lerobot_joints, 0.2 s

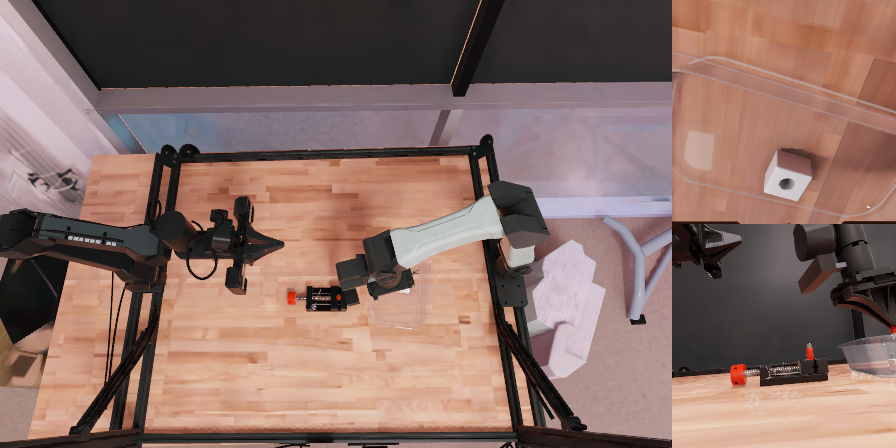R joints 10 110 81 -72 0 -2, 260 43 89, -19 -5 -98, 21 -98 1, 9. Camera 439 315 1065, -1 -39 -92, -100 2 0
{"j1.pos": 10.1, "j2.pos": 110.2, "j3.pos": 81.3, "j4.pos": -72.4, "j5.pos": 0.5, "j6.pos": -1.8, "grip.pos": 12}

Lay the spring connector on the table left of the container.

{"j1.pos": 10.0, "j2.pos": 109.5, "j3.pos": 81.3, "j4.pos": -72.6, "j5.pos": 0.4, "j6.pos": -1.9, "grip.pos": 0}
